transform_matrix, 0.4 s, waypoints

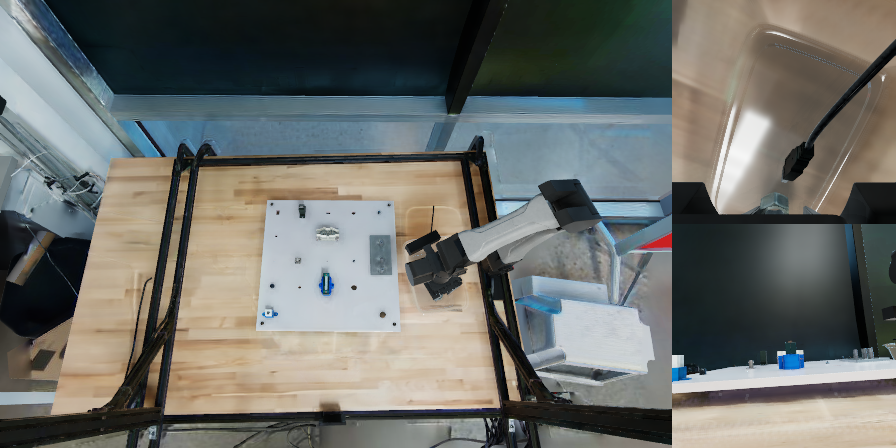R 154 85 18, -4 -1 -100, -90 -44 4, 36. Camera 439 317 1078, 0 -39 -92, -100 2 -1
matrix: 0.440 -0.897 -0.036 0.154 -0.898 -0.440 -0.012 0.085 -0.005 0.038 -0.999 0.018; gripper: 0.036

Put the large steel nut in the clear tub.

matrix: 0.448 -0.894 0.000 0.165 -0.894 -0.448 -0.002 0.089 0.001 0.001 -1.000 0.039
